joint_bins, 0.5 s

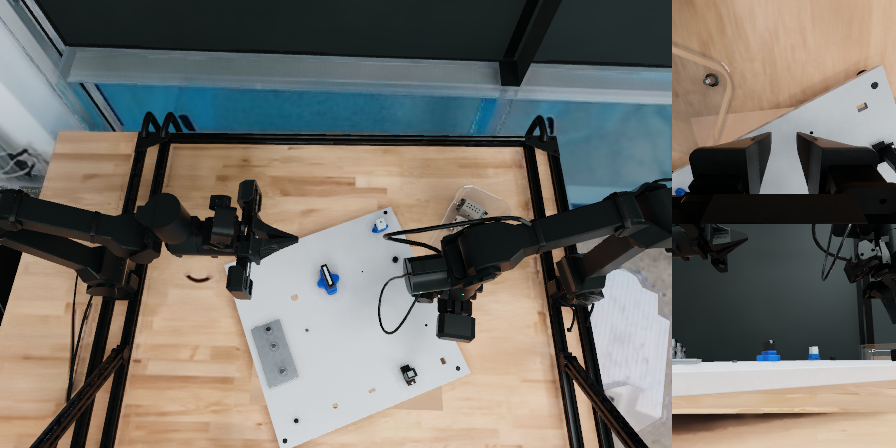R joints 10 89 66 -67 0 16, 257 46 106, 0 0 -100, 11 99 0, 23. Camera 456 314 1014, 2 -42 -91, -100 -3 -1

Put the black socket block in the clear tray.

160 161 164 125 128 99 98
